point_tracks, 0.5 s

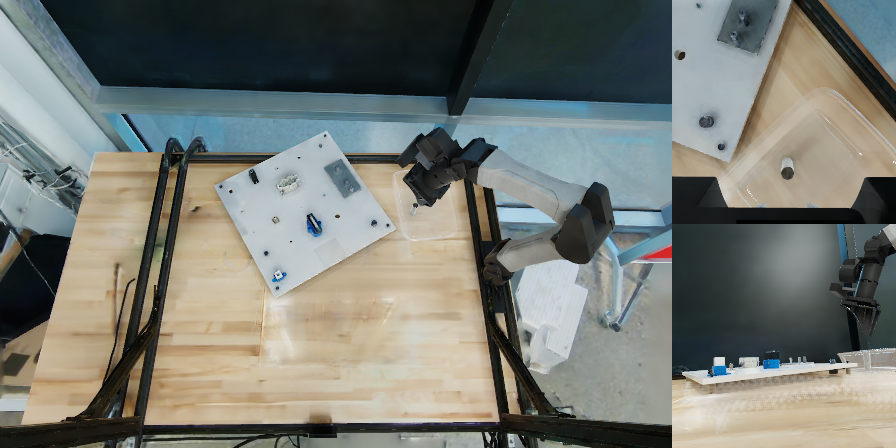R 237 -67 1060, -32 16 93, 62 -71 33, 36. Camera 1058, 2 -40 -92
0: (452.3, 187.7, 0.948)
1: (419.7, 206.0, 1.051)
2: (431.3, 191.4, 1.070)

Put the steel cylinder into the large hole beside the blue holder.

0: (452.5, 188.5, 0.952)
1: (420.0, 206.5, 1.056)
2: (431.9, 191.7, 1.074)
